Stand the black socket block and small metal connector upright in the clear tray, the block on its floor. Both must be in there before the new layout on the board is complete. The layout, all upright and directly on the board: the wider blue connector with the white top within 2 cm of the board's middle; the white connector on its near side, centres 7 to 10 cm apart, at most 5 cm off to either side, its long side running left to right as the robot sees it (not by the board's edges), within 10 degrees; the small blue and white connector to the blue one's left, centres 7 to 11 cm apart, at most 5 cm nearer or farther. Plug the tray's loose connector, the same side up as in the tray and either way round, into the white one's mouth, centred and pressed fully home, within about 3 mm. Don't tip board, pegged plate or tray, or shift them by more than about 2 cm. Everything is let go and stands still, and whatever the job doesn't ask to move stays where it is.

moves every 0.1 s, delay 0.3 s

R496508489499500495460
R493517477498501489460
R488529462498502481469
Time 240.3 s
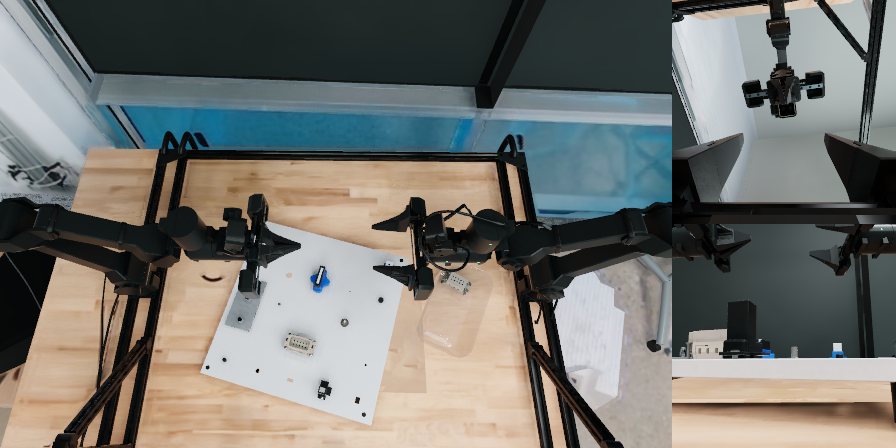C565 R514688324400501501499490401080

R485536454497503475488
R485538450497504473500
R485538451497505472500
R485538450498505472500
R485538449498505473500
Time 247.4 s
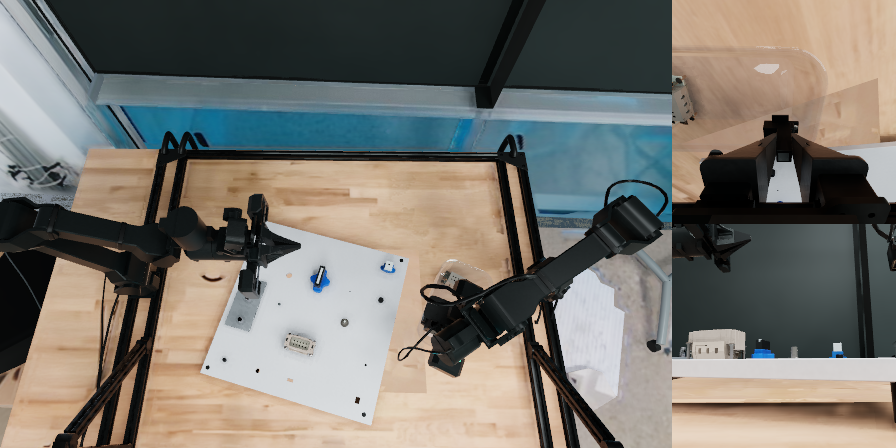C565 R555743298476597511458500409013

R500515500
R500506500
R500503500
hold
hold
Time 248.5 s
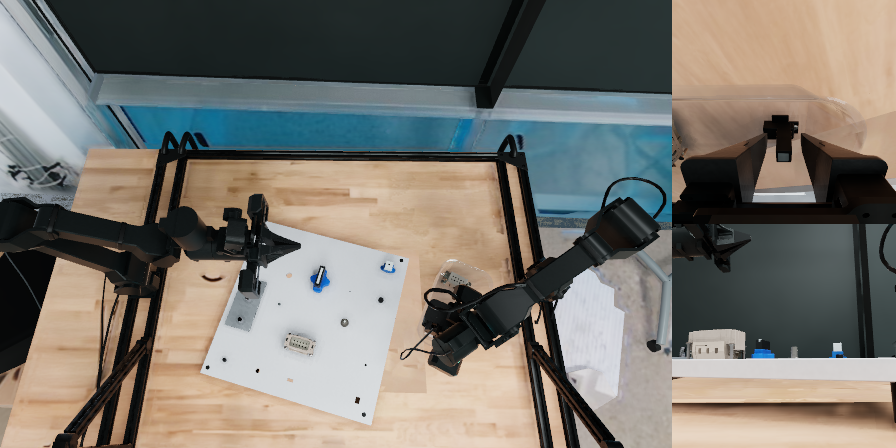C565 R556753298476596511457500410035

hold
R500485500
R500471499
R488466500500498500500
R476469502500497500500
R455478504500495501500
R441486504501494500500
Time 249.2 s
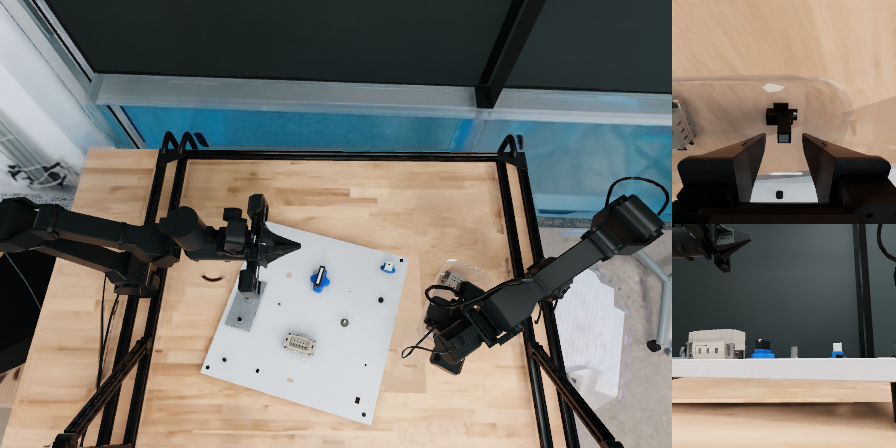C565 R555745298476597511457500410036

R433493504500493500500
R432496504500493500500
R434501505500493500500
R434503505500494501500
R449510504500495500500
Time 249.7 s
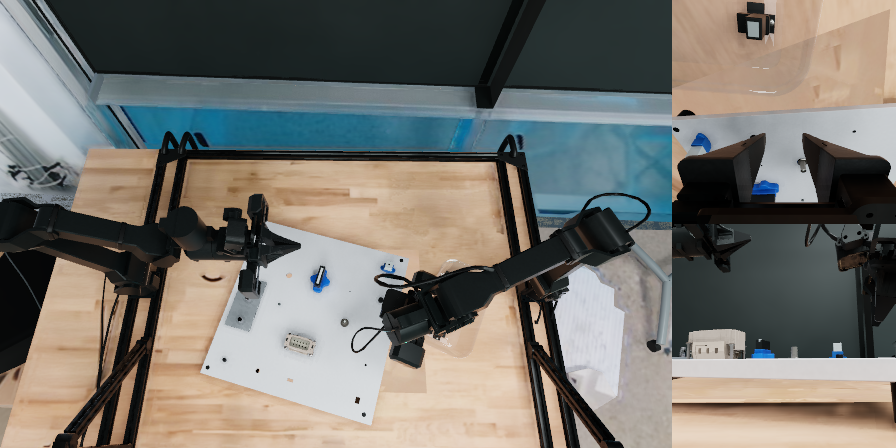C565 R526738301475597509467500406036

R463513503500497500500
R483510501
R495503500
hold
hold
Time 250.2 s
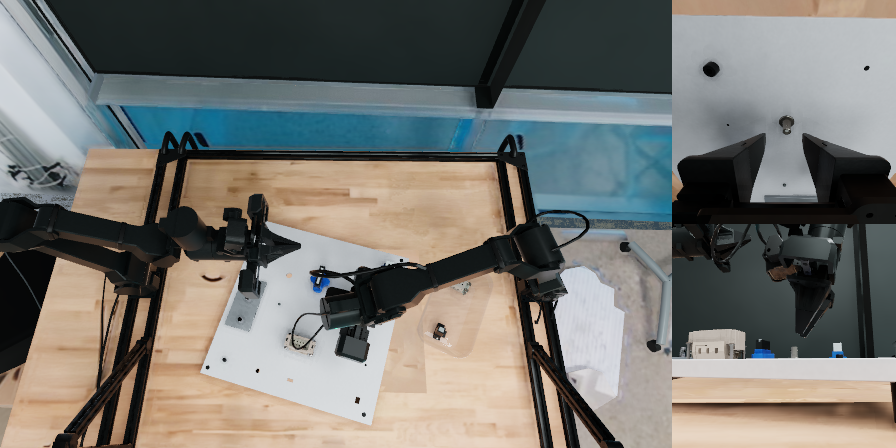C565 R504743303475597507474500404036

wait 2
R497509501
R495519501
R495519501
R497514501
R498506500
R500503500
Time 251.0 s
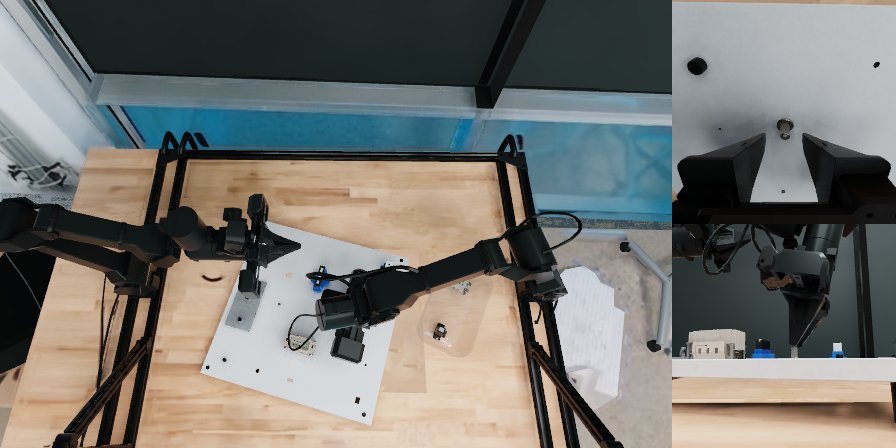C565 R503748303475597507474500404036

hold
hold
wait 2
R500500500500500500465
R500499500500500500465
R500500500500500500478
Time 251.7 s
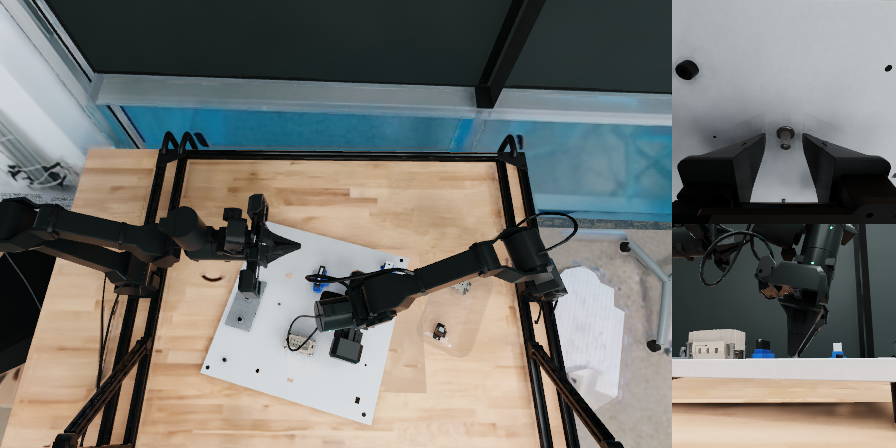C565 R502750303475597507474500404036

R500500500500500500485
R500500500500500500485
R500500500500500500485
R500489500
R501479500
R506474501
R513477502
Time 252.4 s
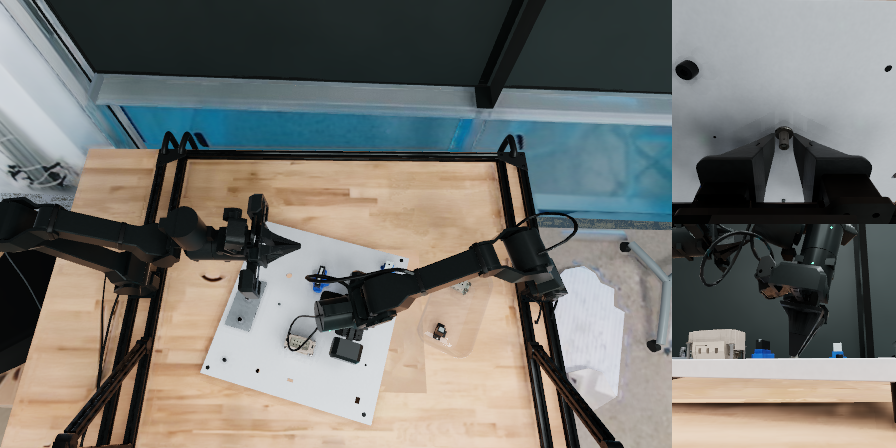C565 R502749303475597507474500404017

R510487502
R504496501
hold
hold
hold
